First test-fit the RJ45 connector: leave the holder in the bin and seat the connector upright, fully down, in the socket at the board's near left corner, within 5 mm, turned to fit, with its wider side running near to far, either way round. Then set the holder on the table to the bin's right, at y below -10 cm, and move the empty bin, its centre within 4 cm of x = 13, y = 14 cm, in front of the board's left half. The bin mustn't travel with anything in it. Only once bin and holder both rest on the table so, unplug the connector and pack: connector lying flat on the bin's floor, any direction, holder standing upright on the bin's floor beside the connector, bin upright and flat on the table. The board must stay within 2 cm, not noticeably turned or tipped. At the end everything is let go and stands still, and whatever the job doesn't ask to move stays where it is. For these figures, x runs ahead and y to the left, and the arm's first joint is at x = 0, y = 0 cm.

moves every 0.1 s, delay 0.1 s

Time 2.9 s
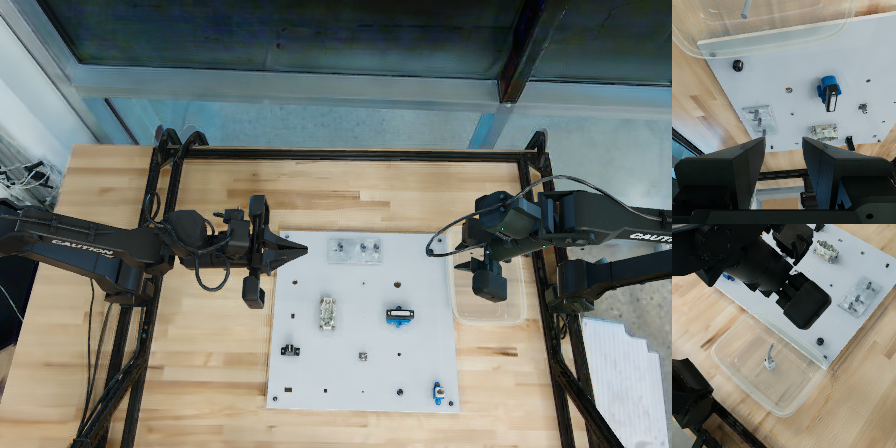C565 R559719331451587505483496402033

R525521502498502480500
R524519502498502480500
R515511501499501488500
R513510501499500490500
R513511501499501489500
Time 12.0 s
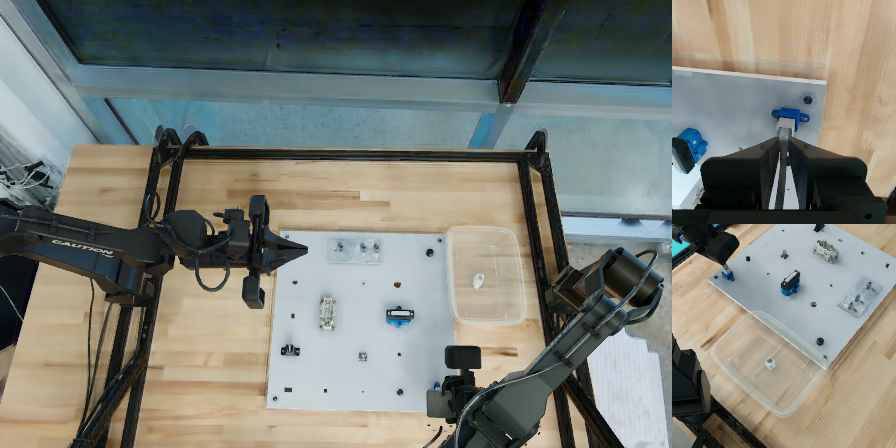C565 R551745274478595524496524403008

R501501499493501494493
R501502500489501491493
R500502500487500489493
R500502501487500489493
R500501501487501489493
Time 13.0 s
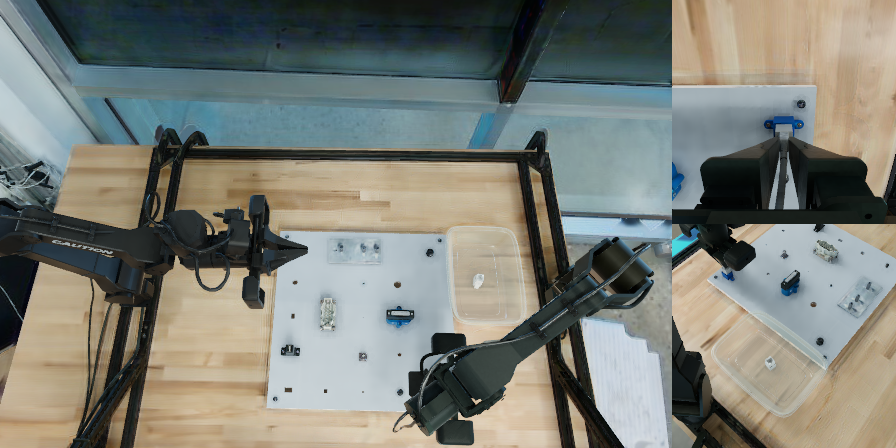C565 R551747274498600500495499400008

R499506501
R500503501
hold
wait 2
R500501500500500500519
R500501500500500500519
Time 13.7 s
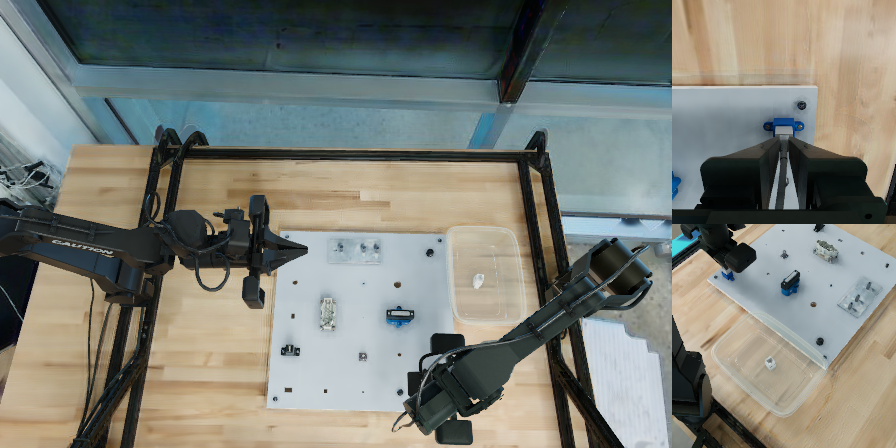C565 R551749274498600499496499400009

R500500500500500500515
hold
hold
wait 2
R504492500
R509485500
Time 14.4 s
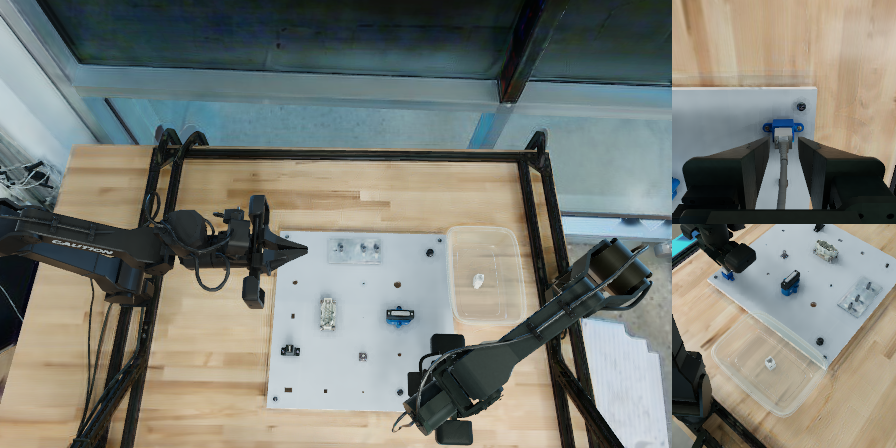C565 R551749274499600499496499400025

R520484501
R530487503
R527491503
R518496516500502499511
R513499529500504499511
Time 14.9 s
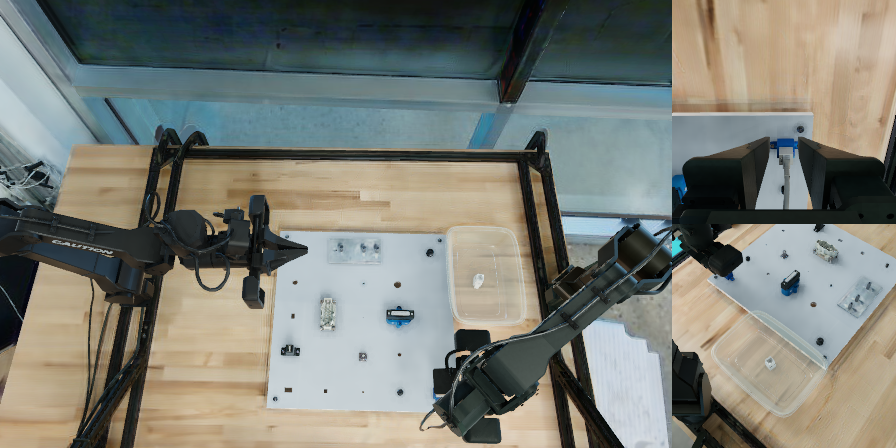C565 R561742276498600499495499400027

R512500534501504500506
R510500535501503500500
R507502535500504499500
R506502537500504499500
R504501522
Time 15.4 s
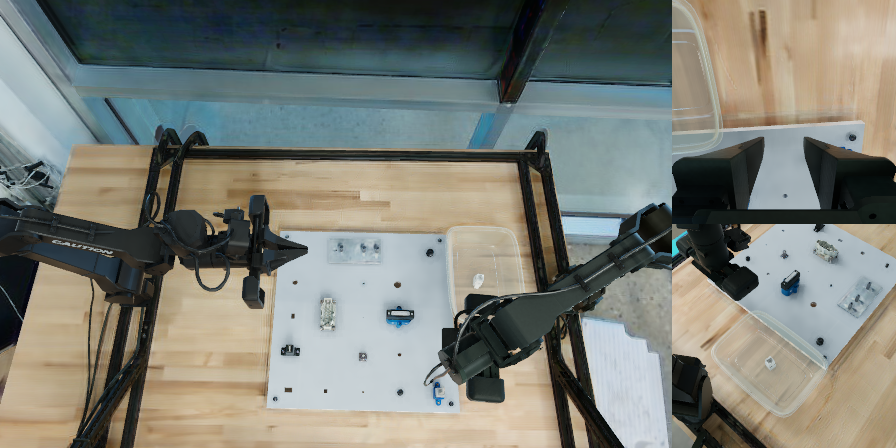C565 R567742293499600500488499401035

R504501522500502500500
R505502529500503500500
R506503537501504499500
R504501521
R504501521500502500500
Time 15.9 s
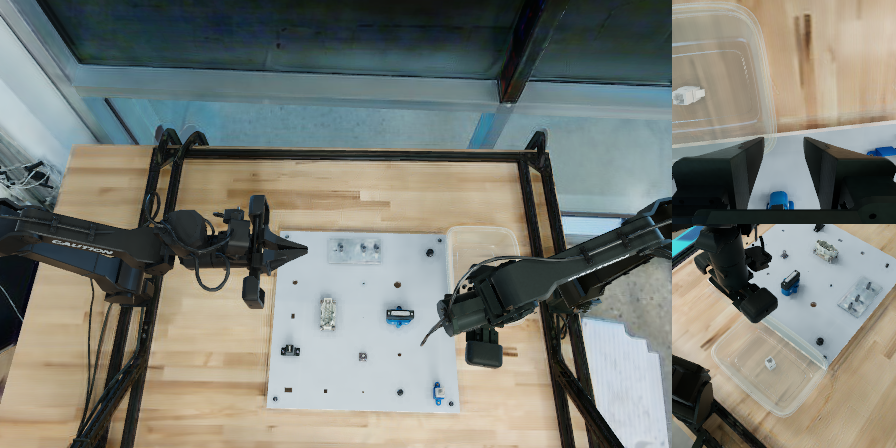C565 R569743306500600500484500401035

R505502529500503500500
R506502537500504499500
R504501522
R504502518
R504502519500502500500
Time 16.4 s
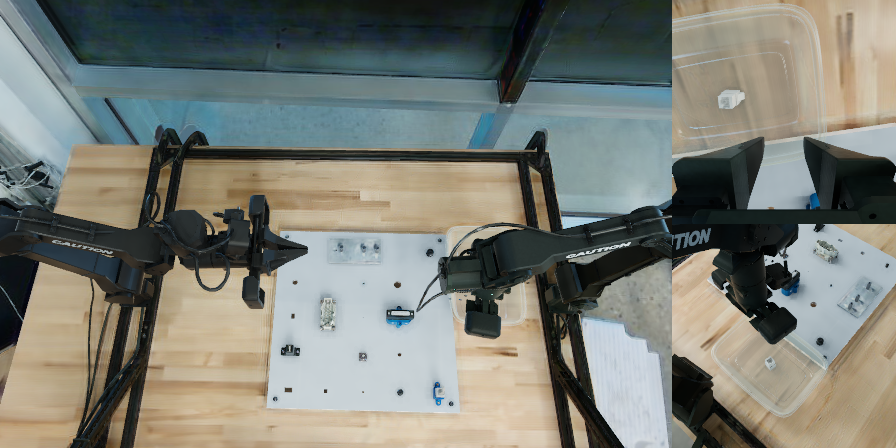C565 R572743319501600500479500402035

R504502521
R503501516501501500500
R502502513501501500500
R501501510
R501504506
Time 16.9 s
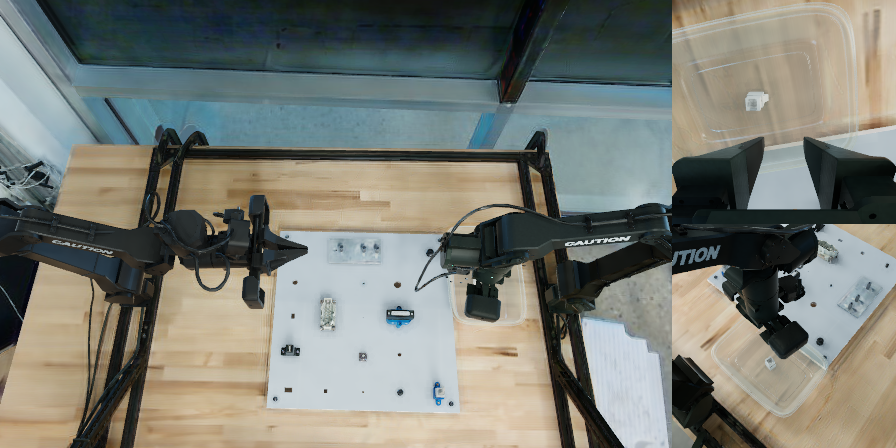C565 R573744327501600500477500403035

R501506503500501499500
R501506502
R501506503
R500506503
R501506502
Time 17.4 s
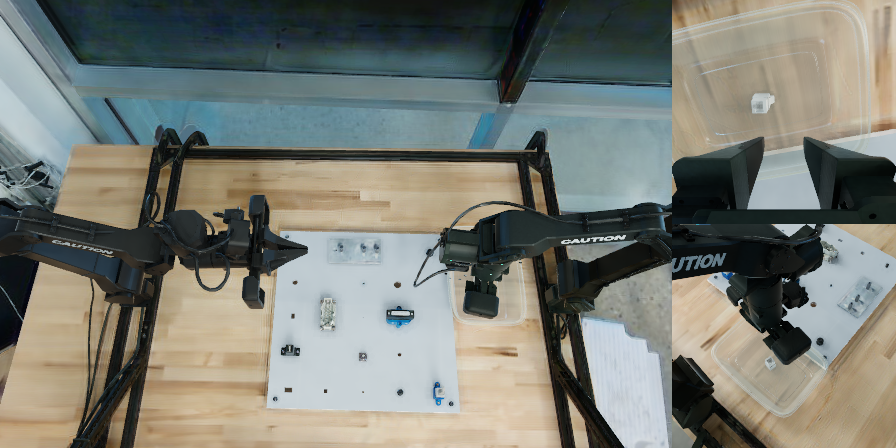C565 R574746329501600500476500403035

R500504501
R501502501
hold
hold
hold
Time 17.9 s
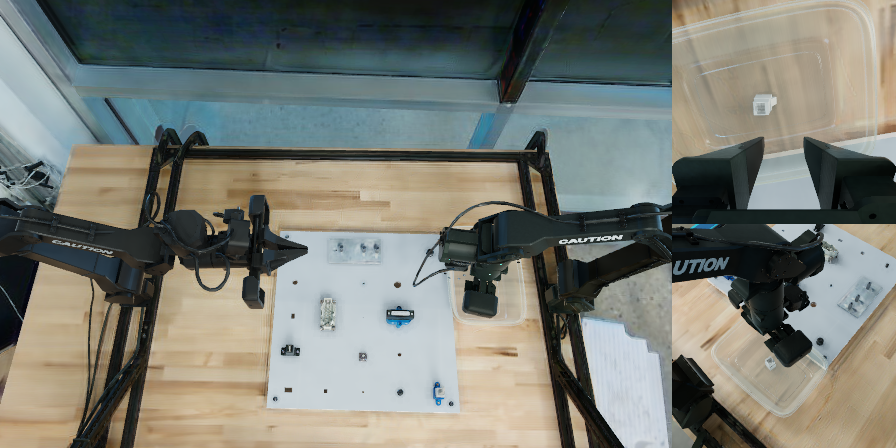C565 R574748329501600500476500403035

hold
R508507506
R514512511
R511509509
R507510506
R505513504
R506514504
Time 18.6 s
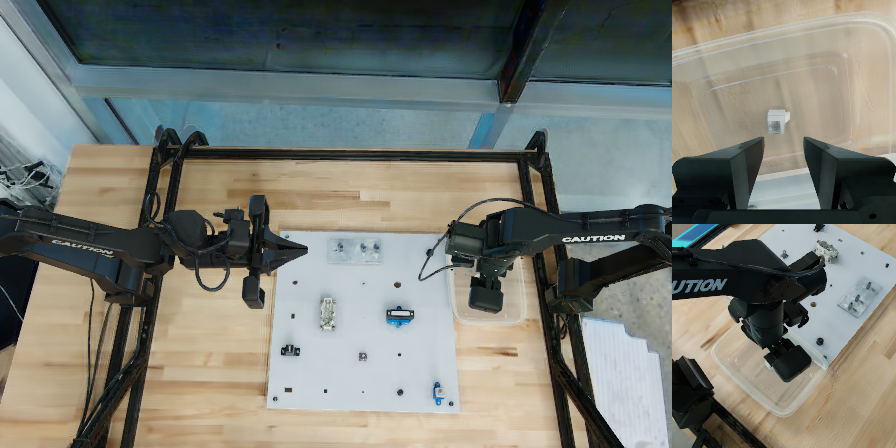C565 R578752333501600500475500403035

R504511503
R503508503
R502507501
R501507500
R500507500
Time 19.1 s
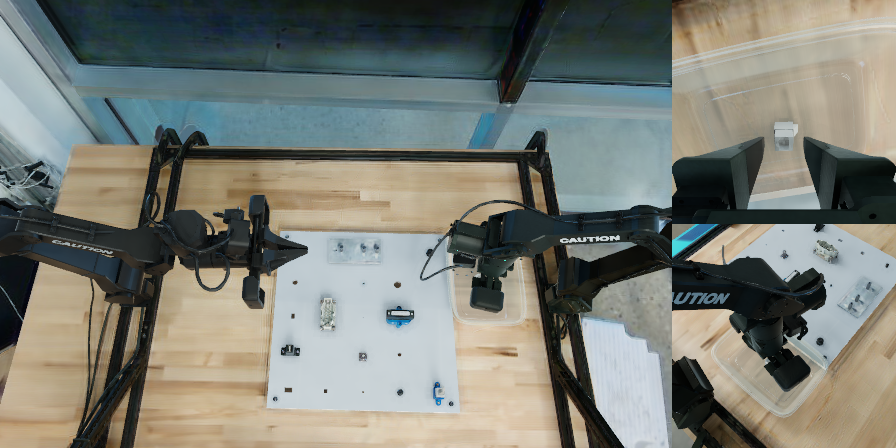C565 R580757334501600500476500403035

R500506500
R500505500
R500504500
R500502500499500500465
R500501500499500500465
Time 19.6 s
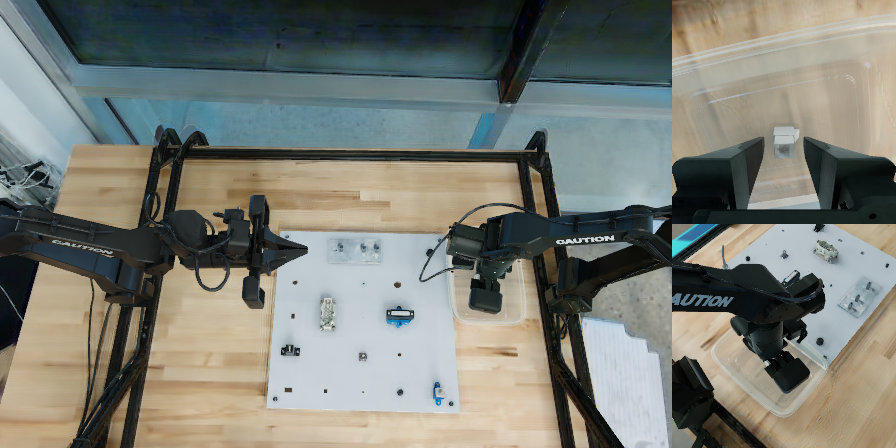C565 R580760334501600500476500403029

R499500499500500500478
R500500499500500500483
R500500499500500500483
R500500500500500500483
hold
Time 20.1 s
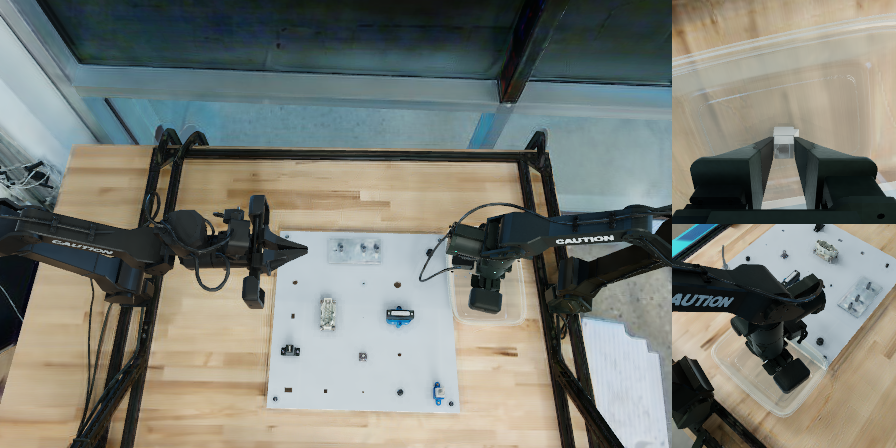C565 R580760334501600500476500403018

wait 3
R500489500
R500477500
R500461503
R500452505
R500464518500497500490
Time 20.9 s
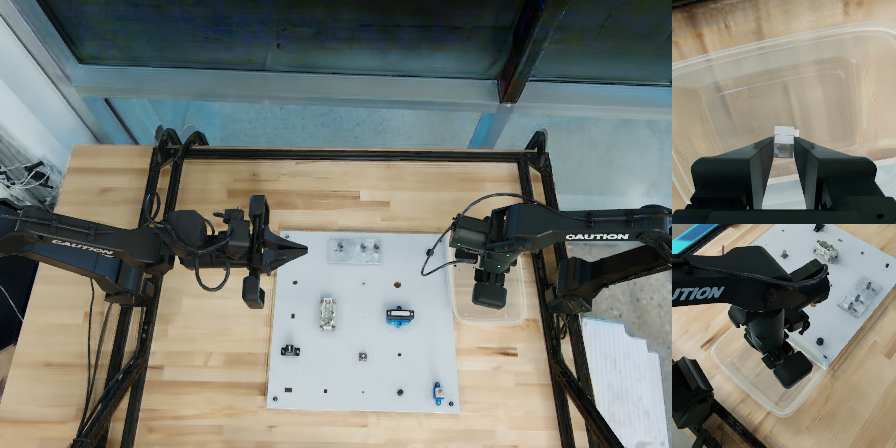C565 R580749335501600500475500403016

R501481530500495500485
R500489534500495501485
R500493534500495501485
R500497535500495500490
R500500536501494500490
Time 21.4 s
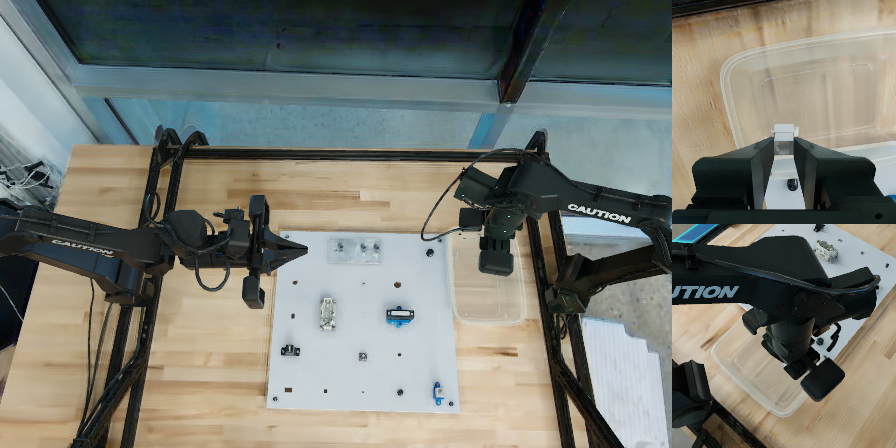C565 R581740349501600499482499402016

R499499537501494500490
R500499538501495500490
R500499537500495500490
R500508534500495500490
R500517533500495500490
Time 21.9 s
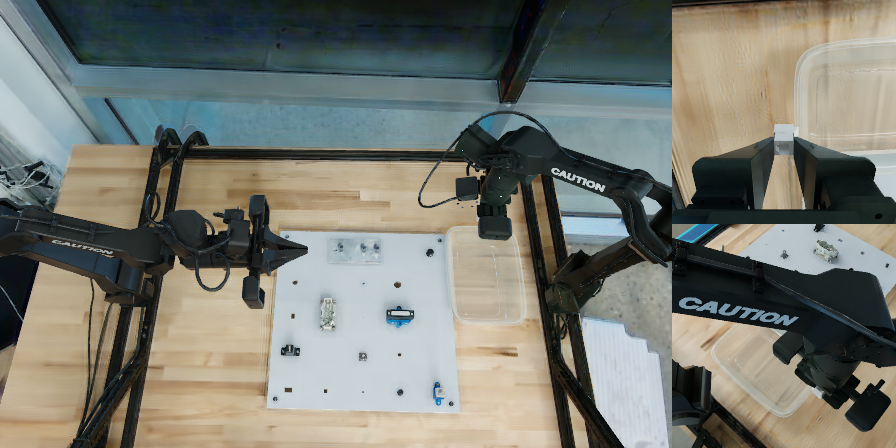C565 R581741367501600499491499400016

R500516523500496500490
R499519512
R499523504
R500524502
R499516501
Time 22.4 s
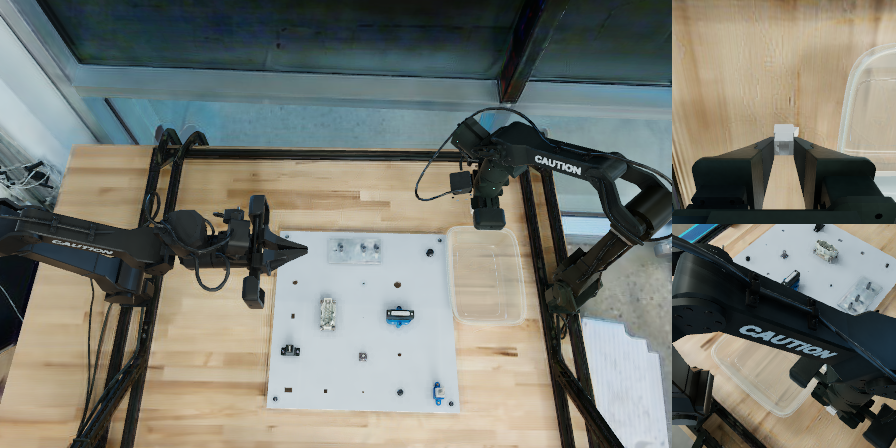C565 R581751375501600499496499400016

R499512501
R500511500
R500511500
R500509500
R500507500
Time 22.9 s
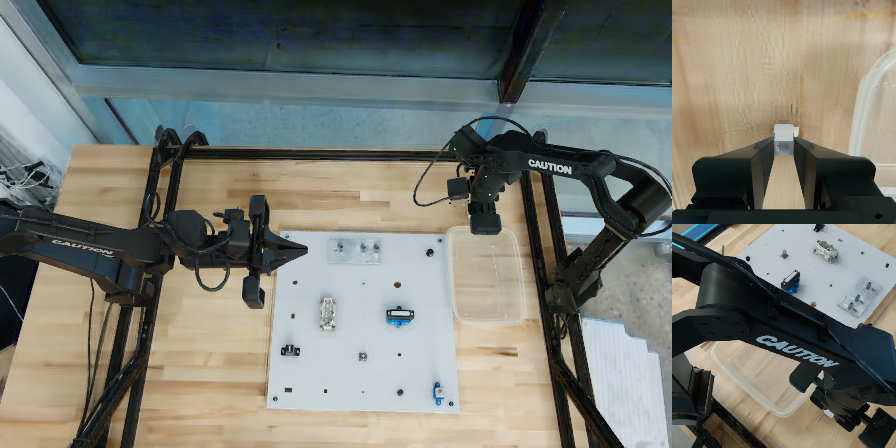C565 R581757375501600499496499400016

R500504500
R500504500
R500505500
R500507500
R500506500
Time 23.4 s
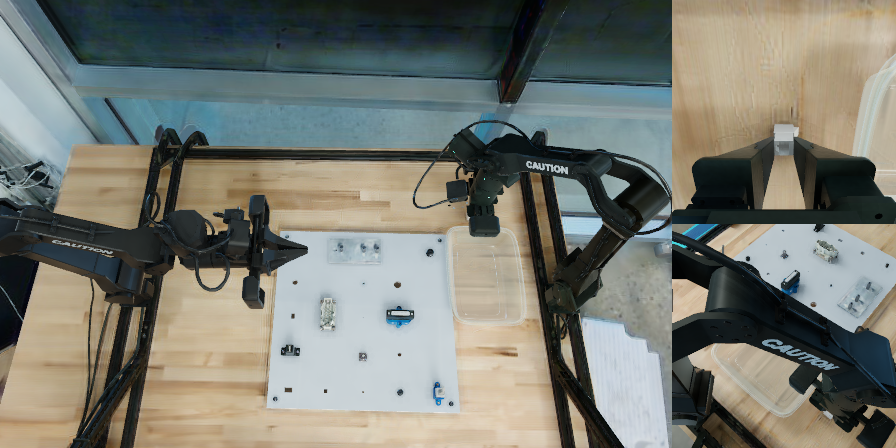C565 R581759375501600499496499400016

R500504499
R501504499
R500504499
R500504499
R500503499
R501503500
R500503500
R500503499
R500503500
R500503500
R501503500
R501503500
R500503500
R501503499500500500518
R500503500500500500518
R500502500500500500515
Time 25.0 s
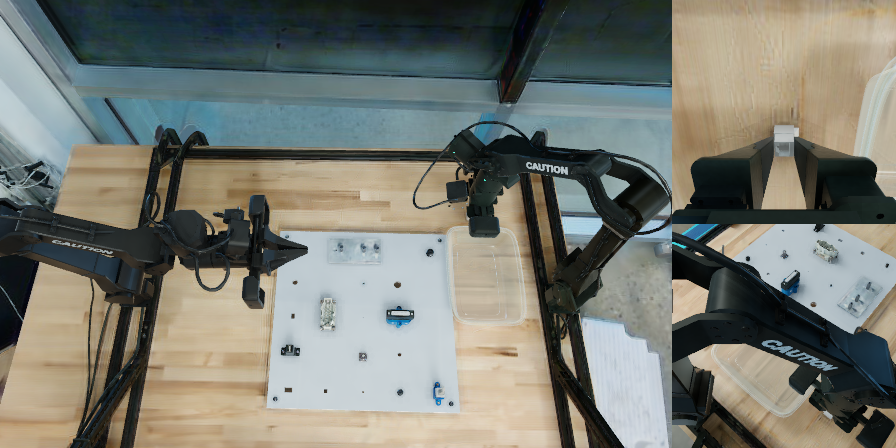C565 R581760376501600500496500400024

R500502498
hold
hold
hold
R500491500
R500481500
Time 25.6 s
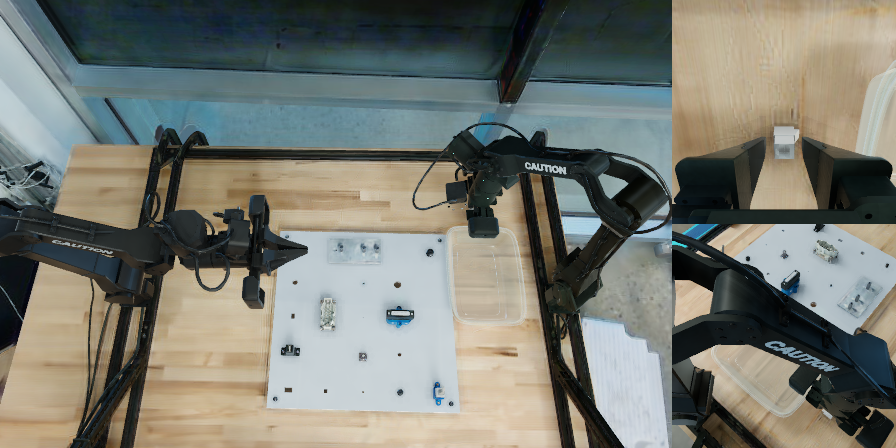C565 R581760375501600500496500400032

R500472497496500500500
R500468494492500500500
R501472489487500500500
R502479485484500500500
R502490483485500500500
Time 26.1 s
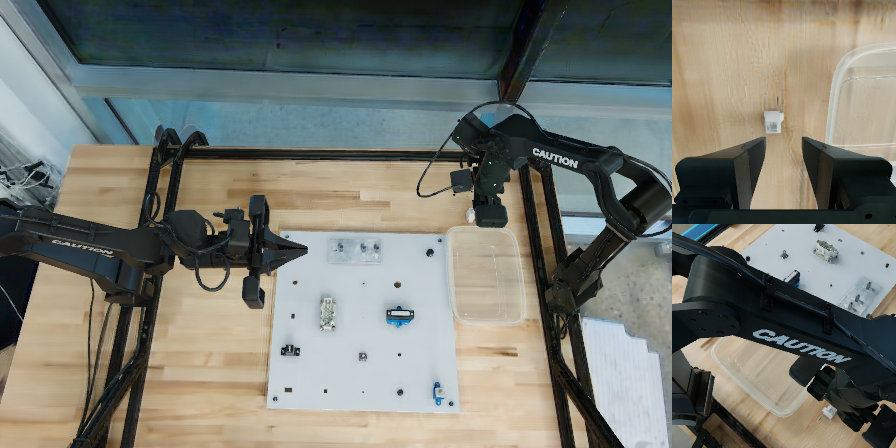C565 R581748372501599486496486401032

R502497485488501500500
R501501488491500500500
R501501491493500500500
R501501493494500500500
R501501493495500500500
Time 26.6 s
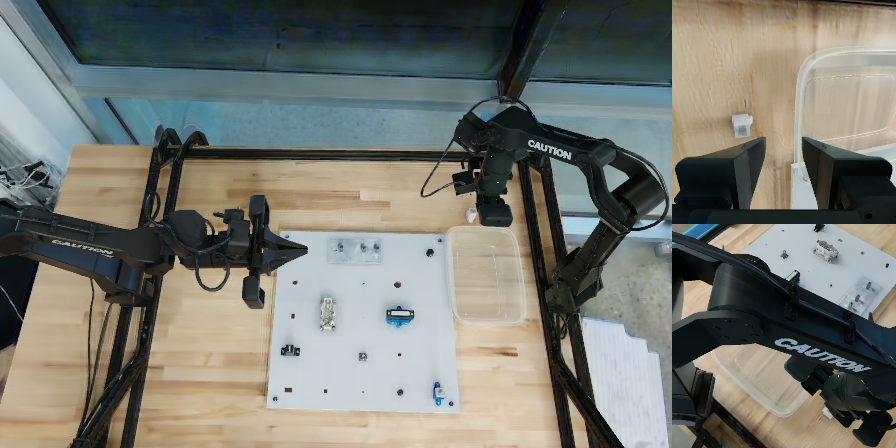C565 R582747366500595469495469405032

R500501494496500500500
R500501494496500500500
R500502494496500500500
R501501496497500500500
R501501498
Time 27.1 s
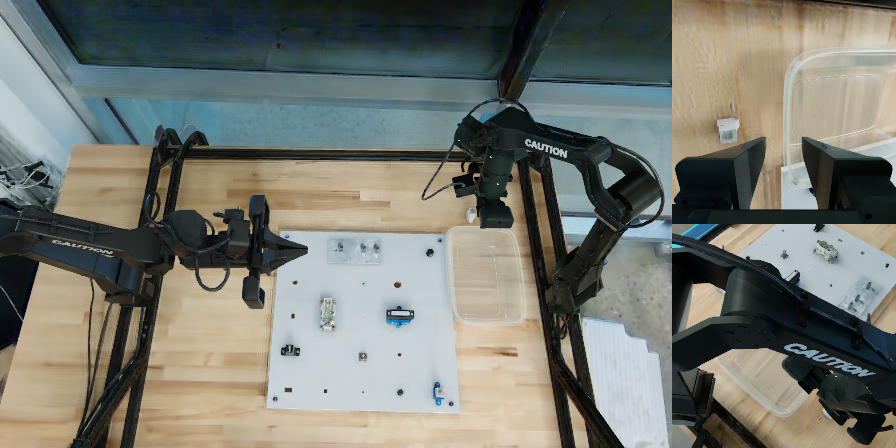C565 R582747363499593462495462407032

hold
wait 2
R500506497
R500512495
R500508496
R499507497
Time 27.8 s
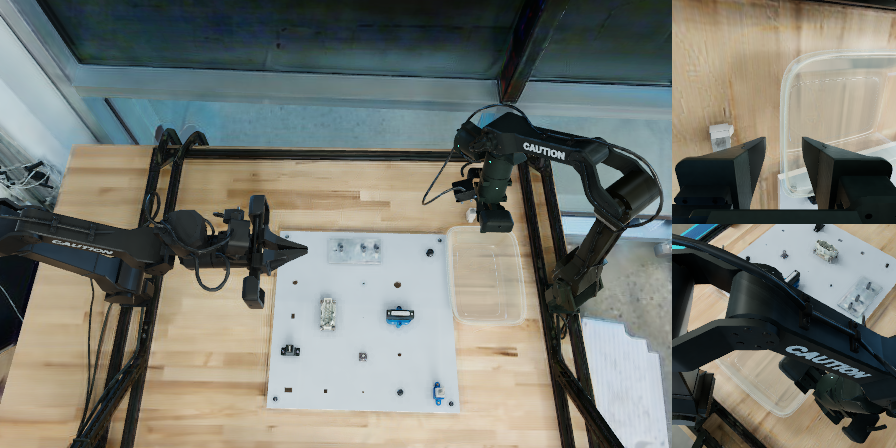C565 R582750361500592462496462408032

R499508496
R499509496
R500507497
R500505497
R500505498
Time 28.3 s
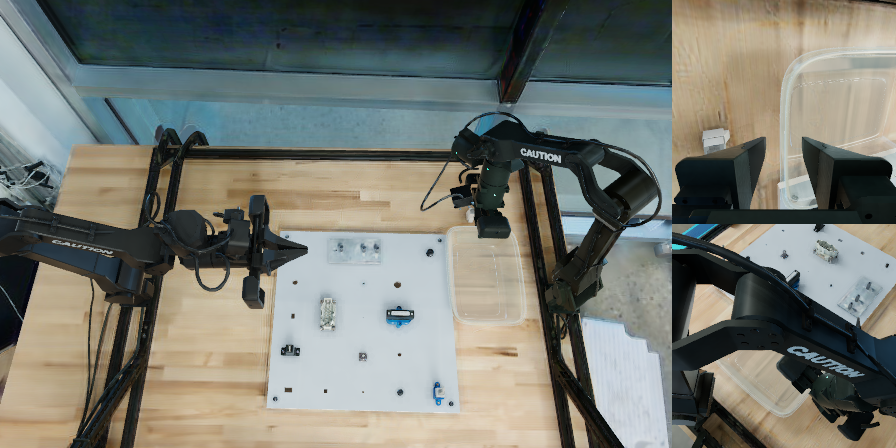C565 R582754360500592462496462408032

R499505497
R500506497
R500504498
R500502499500500500468
R500500500500500500468
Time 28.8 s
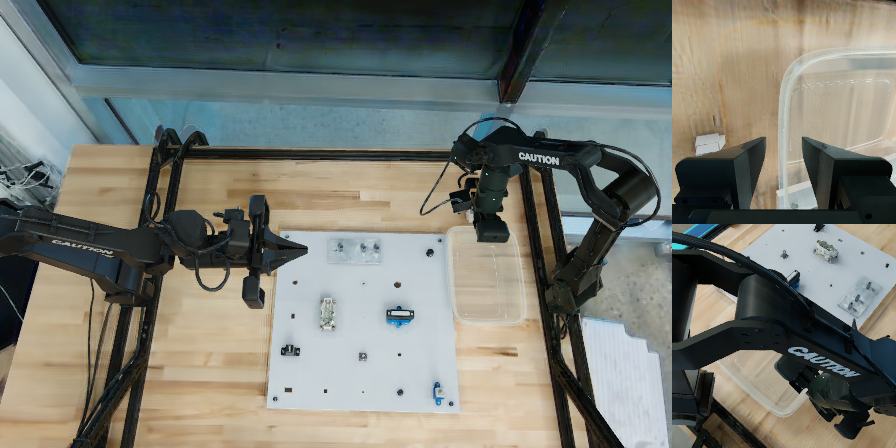C565 R582756359500592462496462408026

R500500500500500500481
hold
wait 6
R500491497
R501482494
R502486481
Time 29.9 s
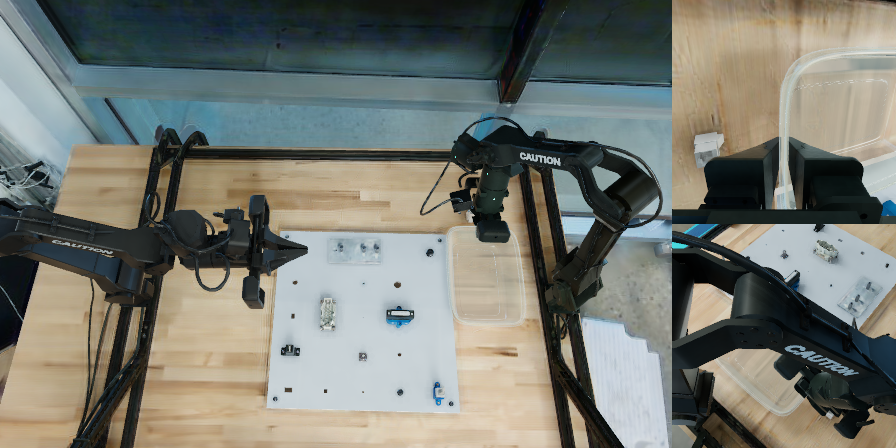C565 R582754358500592462496462408004

R503494469
R503499470
R503499472
R504500468
R504500463
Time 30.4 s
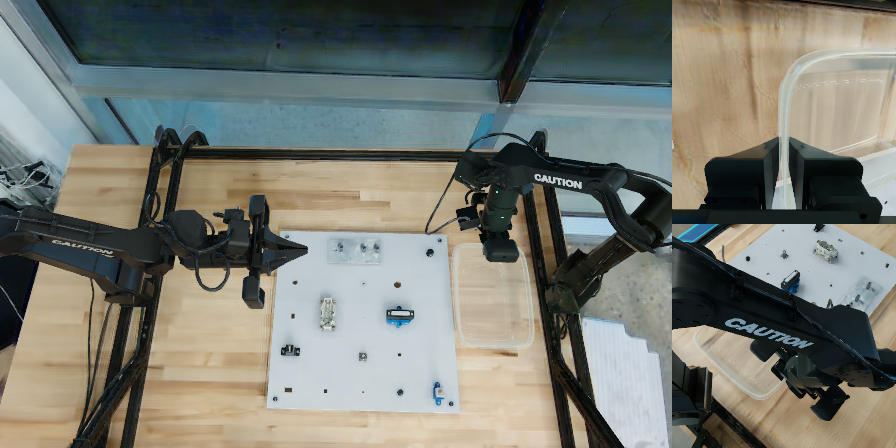C565 R583751344500593462496462408004

R504500463
R504500463
R504500464
R503500466
R503501470499500500497
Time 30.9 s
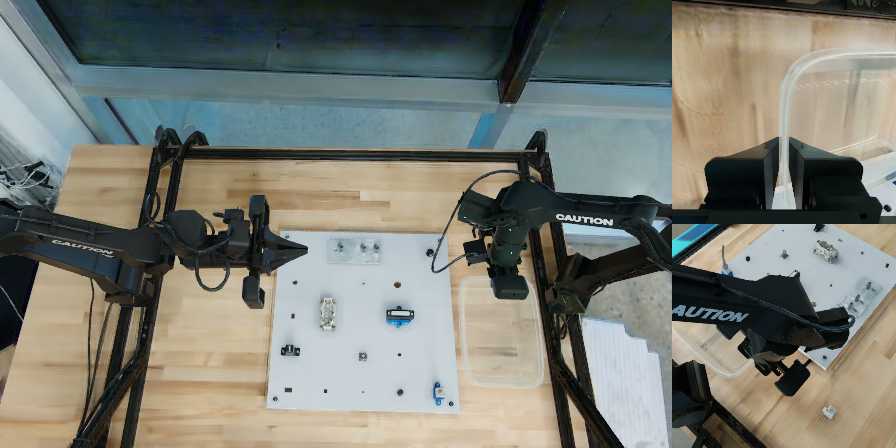C565 R585751326500593462496462407004

R502501475
R502500480
R502502485
R501505489
R501506491
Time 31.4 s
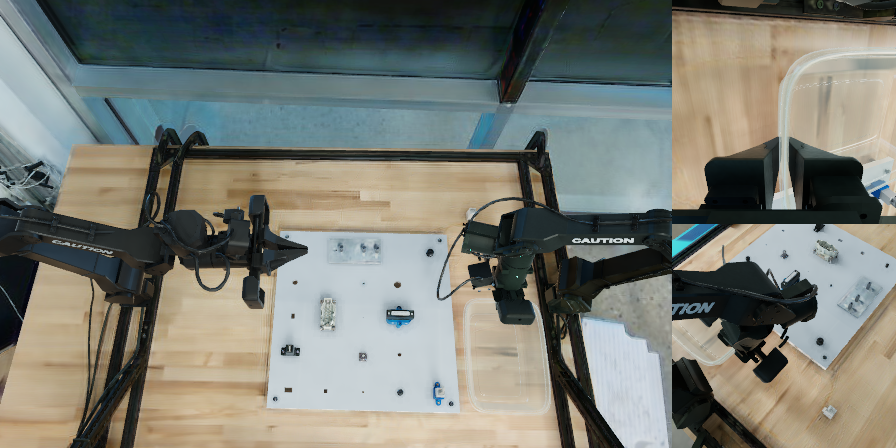C565 R586752315500592462495462408004

R501505493
R500502496
R500503499
R500505499
R500506499
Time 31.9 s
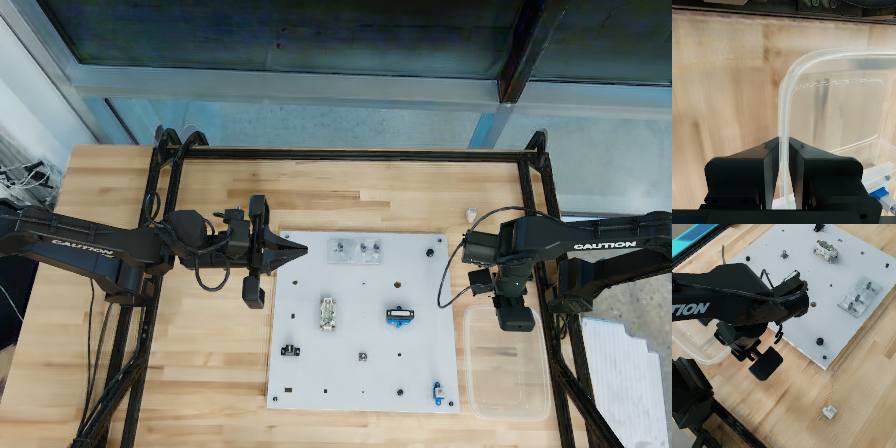C565 R586754313500592462496462408004

R500506499
R500505500
R501503500
hold
hold
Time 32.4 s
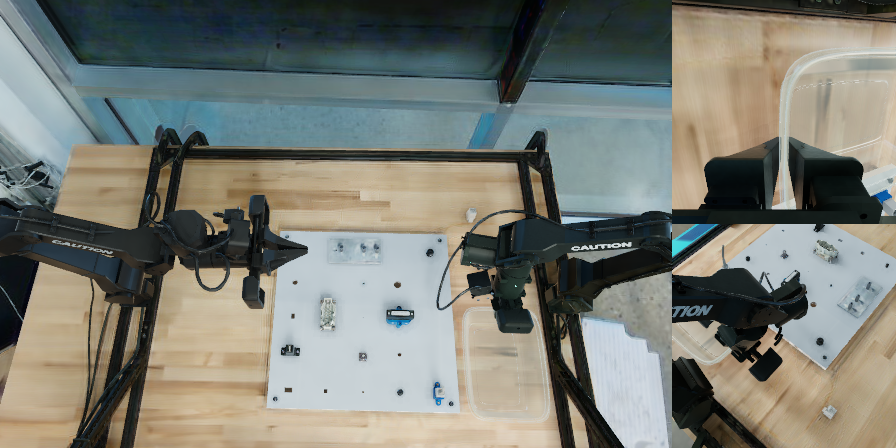C565 R586756312499592461496461408004

hold
R500501500500499500530
R500501500500500500530
R500500500500500500522
hold
hold
